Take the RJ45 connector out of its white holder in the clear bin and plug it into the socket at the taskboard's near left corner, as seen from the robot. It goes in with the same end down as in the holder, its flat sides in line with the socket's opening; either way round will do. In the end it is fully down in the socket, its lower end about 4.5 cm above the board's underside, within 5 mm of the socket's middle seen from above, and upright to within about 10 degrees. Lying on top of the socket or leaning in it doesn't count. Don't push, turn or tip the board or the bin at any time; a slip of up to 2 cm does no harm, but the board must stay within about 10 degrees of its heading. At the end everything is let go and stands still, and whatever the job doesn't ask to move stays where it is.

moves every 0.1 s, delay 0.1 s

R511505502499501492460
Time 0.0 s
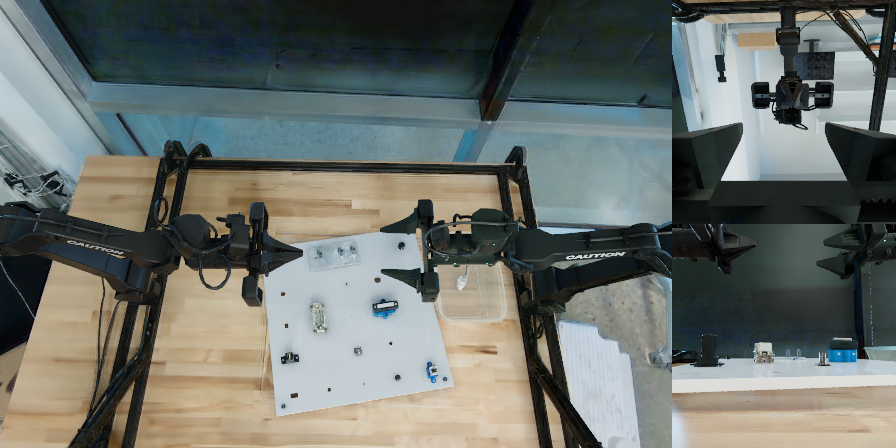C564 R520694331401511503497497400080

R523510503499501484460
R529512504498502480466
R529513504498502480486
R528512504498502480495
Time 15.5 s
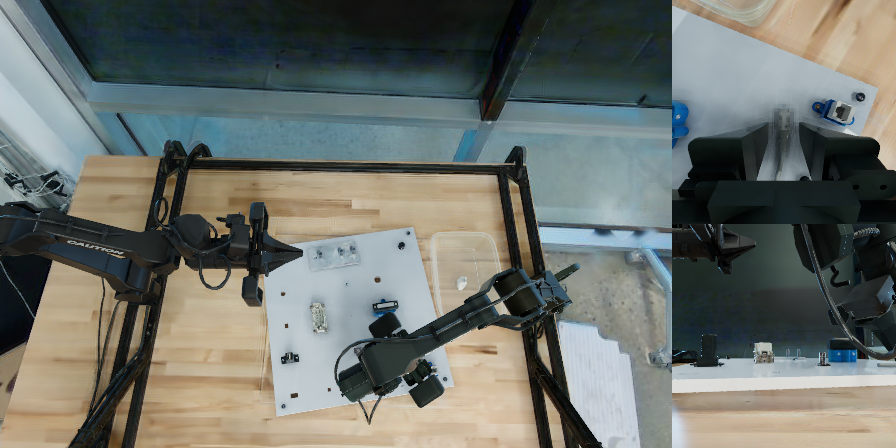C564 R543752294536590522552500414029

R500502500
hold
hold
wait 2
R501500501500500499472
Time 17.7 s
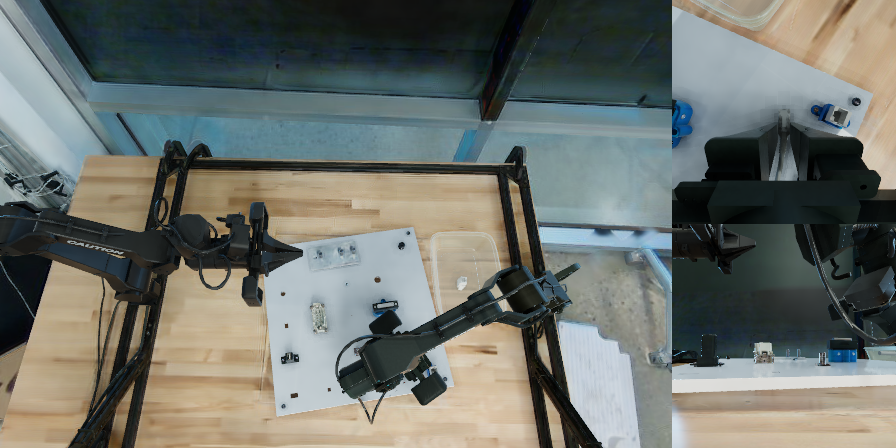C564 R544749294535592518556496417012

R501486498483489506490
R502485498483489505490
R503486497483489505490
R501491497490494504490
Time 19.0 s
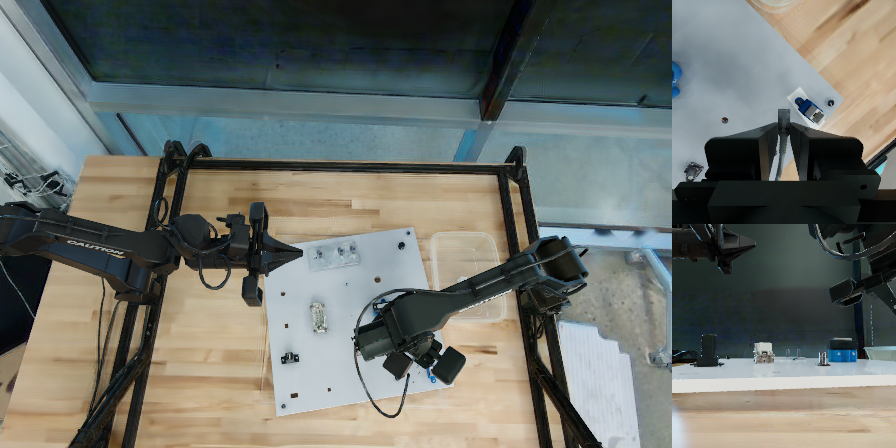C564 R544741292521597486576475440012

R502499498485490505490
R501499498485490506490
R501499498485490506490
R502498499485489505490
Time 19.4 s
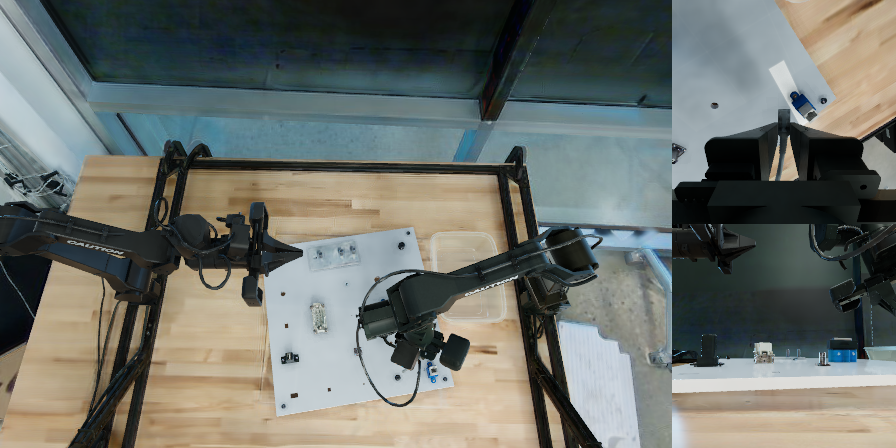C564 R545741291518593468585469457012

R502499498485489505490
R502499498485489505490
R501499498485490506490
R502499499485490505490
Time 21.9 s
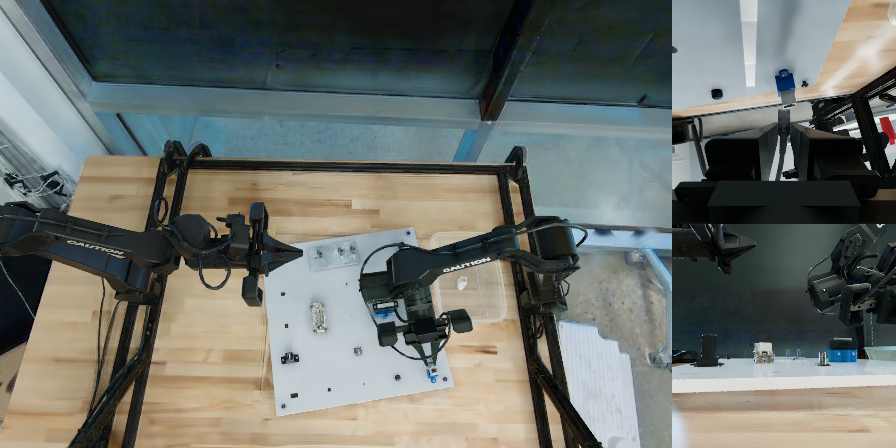C564 R550740287523557421597480514012

R505500496
R505500496498501499490
R504500497
R503500497
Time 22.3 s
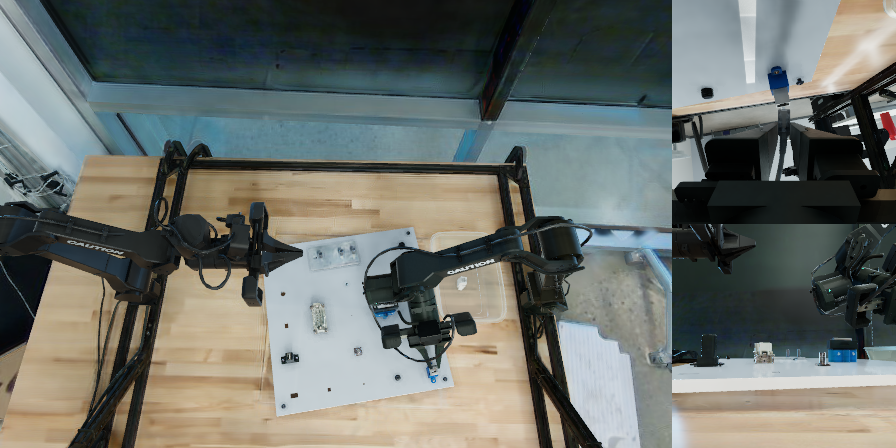C564 R552740285522556420597480513012

R502500498
R501501499
R500502500
R500503500
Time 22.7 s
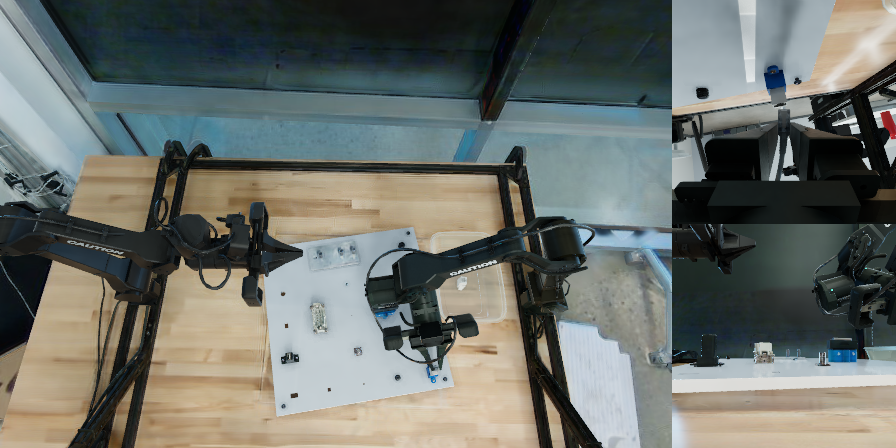C564 R553740284522555420597480513012

R500504500
R500503499
R500502499
R499502498
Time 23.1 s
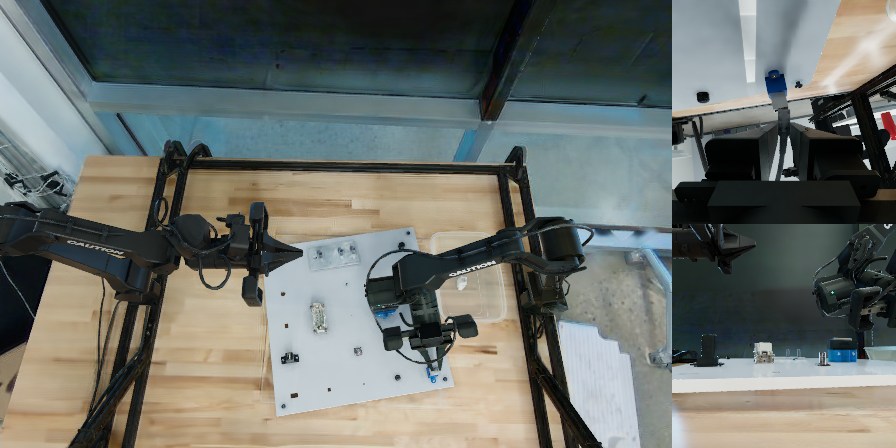C564 R553741284522555420597480513012

R498501498
R498501496
R497501496
R497500497
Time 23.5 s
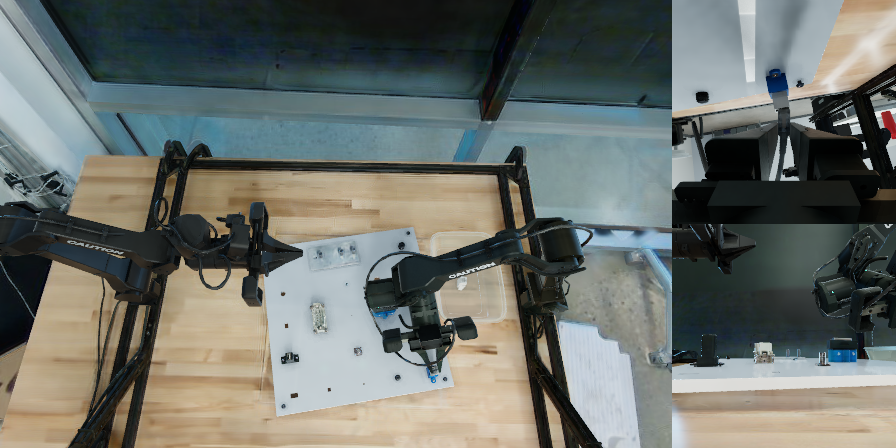C564 R552742283522555420597479513012

R498501498
R499501499497500502490
R499502500493500503490
R501502502490499506490
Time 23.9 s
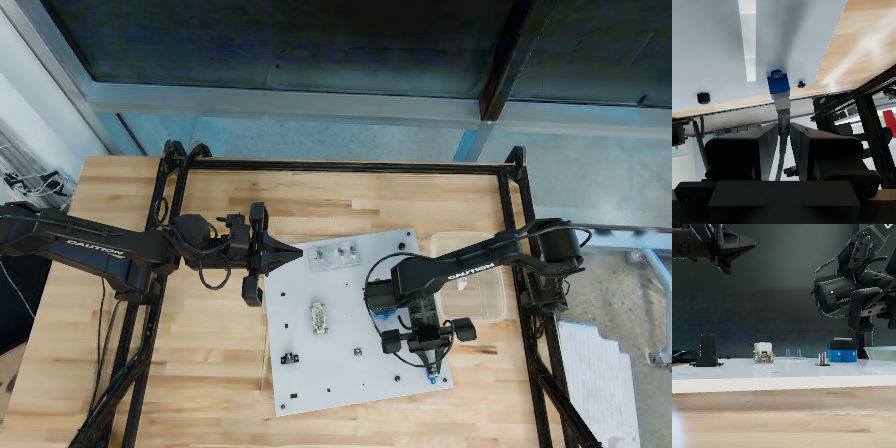C564 R552742283522554418597480512012

R502503503489499510490
R502502502493500507490
R502502502494500505490
R501502503492499506490
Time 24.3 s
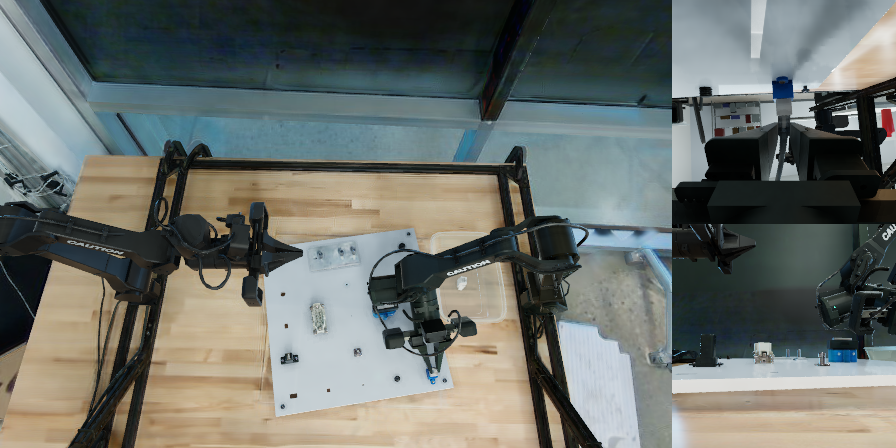C564 R552743283517545412599492515012

R501503503493499506490
R501504502496500503490
R501506501
R501505501
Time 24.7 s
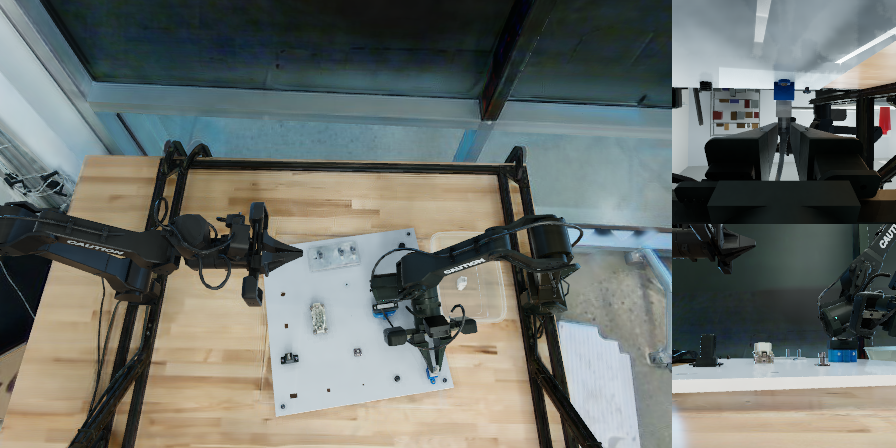C564 R552743284514539409599501516012

R500502501
hold
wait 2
R500501500500500499514
R500501499500500499508
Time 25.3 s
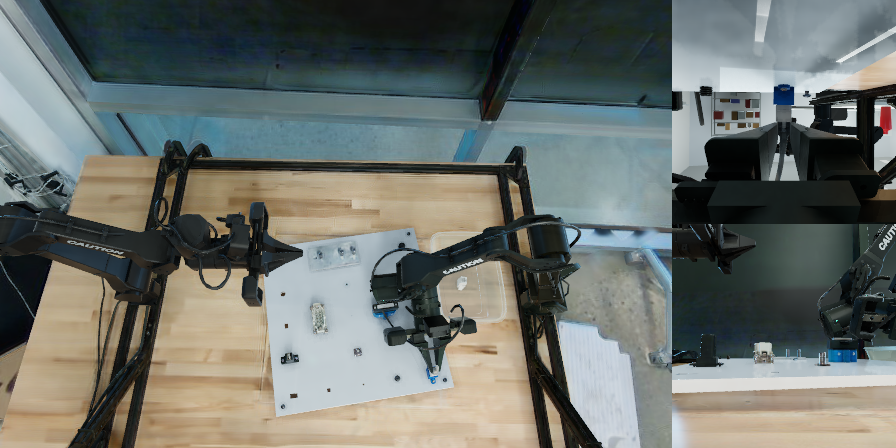C564 R553744284514539409599500516012

R500499499500500500505
R499497499
R499497500500500500482
R500499500500500500482
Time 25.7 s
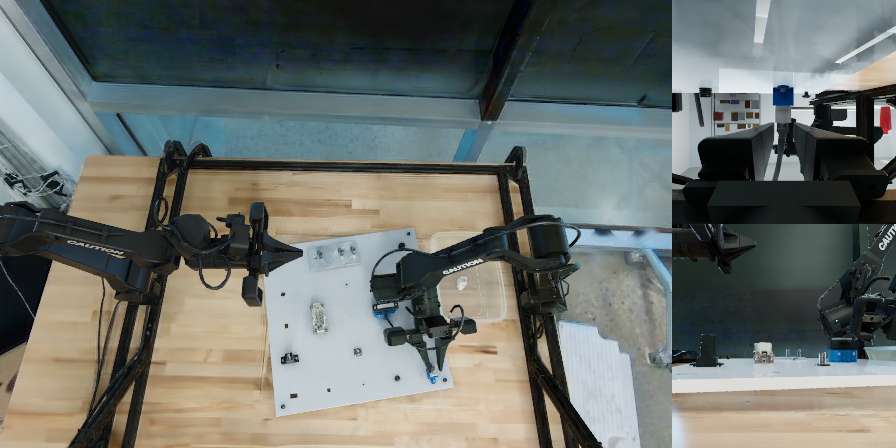C564 R553744284515539409599500516016

R500499500500500500490
R500500500500500500490
R500500500500500500490
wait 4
R500501500
R500502500
hold
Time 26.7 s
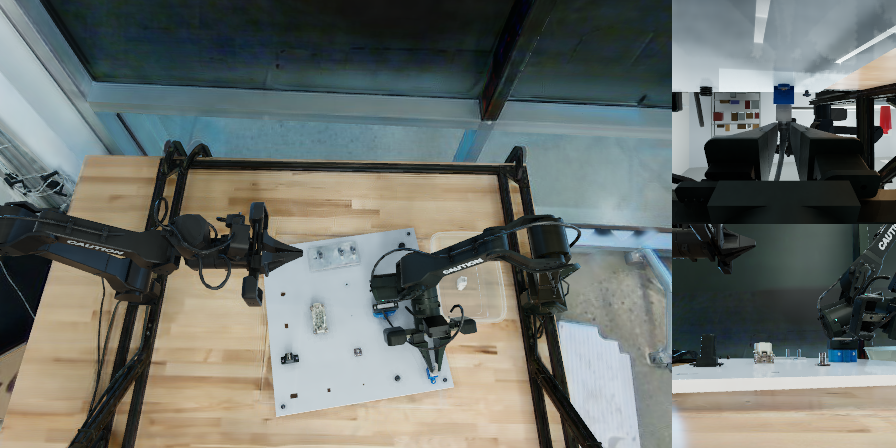C564 R553744284515539409599499516012

R500501499
R500502500
R500502500
hold
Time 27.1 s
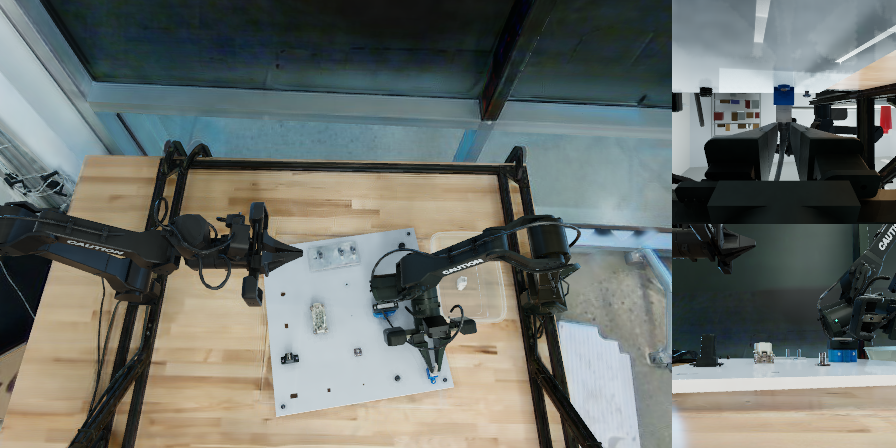C564 R553744284515539409599499516012

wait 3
R500500500500500500514
R500499500500500500514
R500499501500500500516
R500498501500500500506
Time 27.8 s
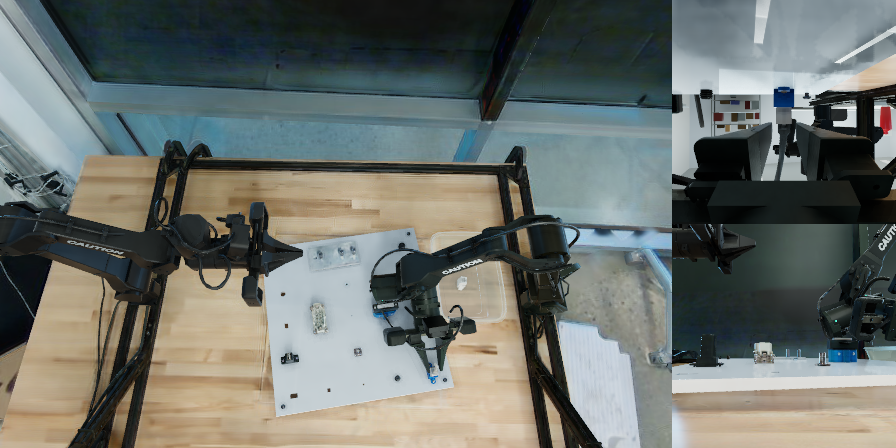C564 R553745284515539409599499516025

R499493507500500500506
R497489513
R496479519
R496471521
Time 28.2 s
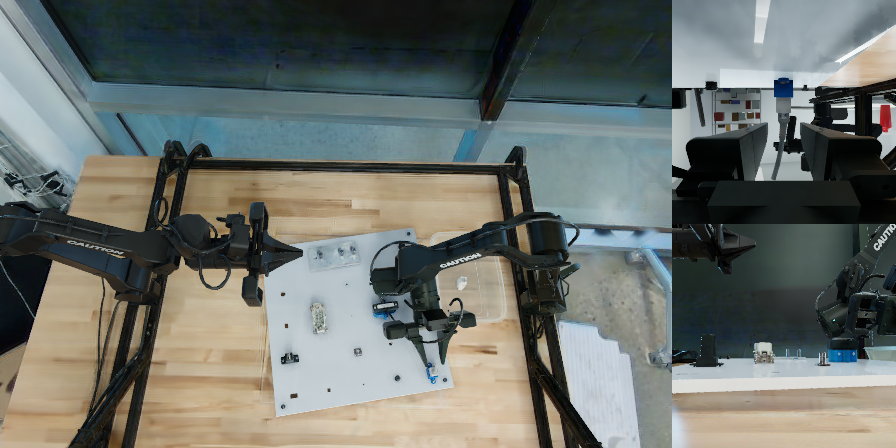C564 R552741288515539409599499516031

R497466519
R497466515
R498474510
R499481506
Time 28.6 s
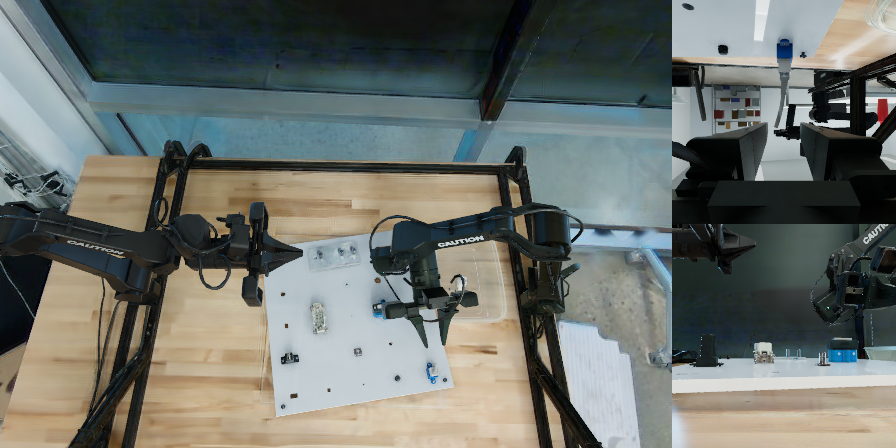C564 R550729295515539409599499516032

R500491502
R499496501
R499499500
hold
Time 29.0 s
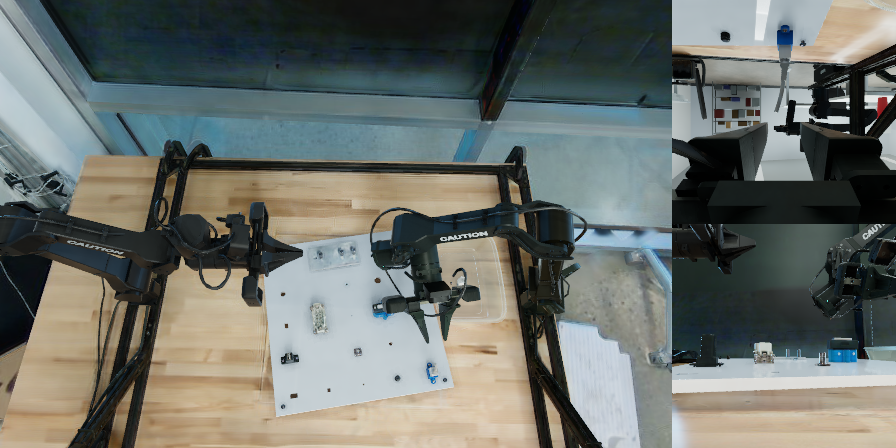C564 R550725296515539409599500516032

hold
hold
hold
hold
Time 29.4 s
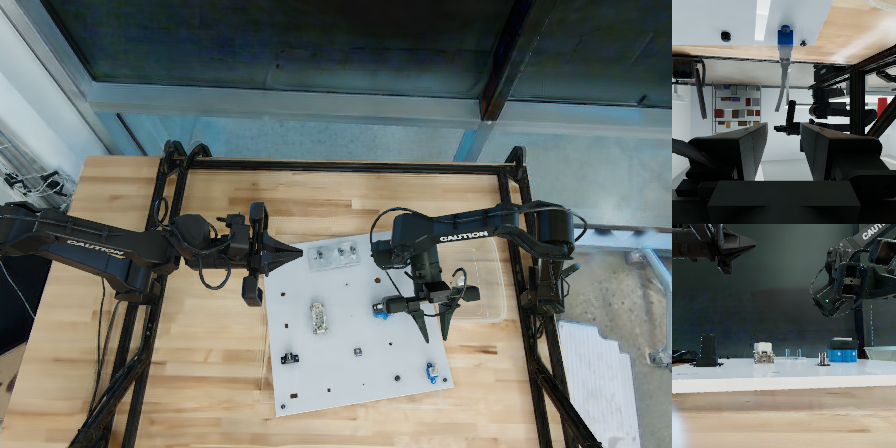C564 R550725296515539409599500516032

hold
hold
hold
hold
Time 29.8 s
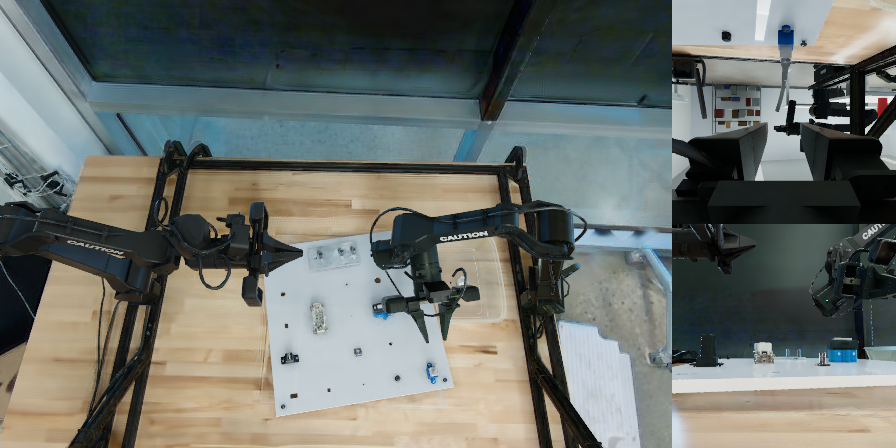C564 R550725296514539409599500516032

hold
hold
hold
hold
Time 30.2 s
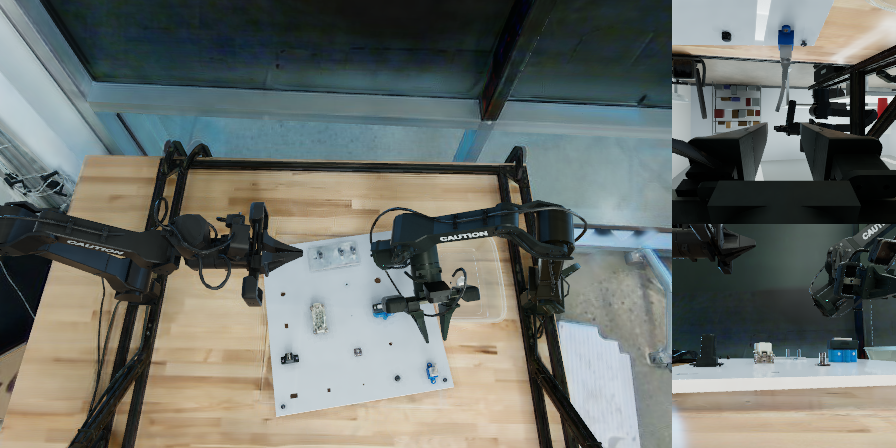C564 R550725296514539409599500516032

done
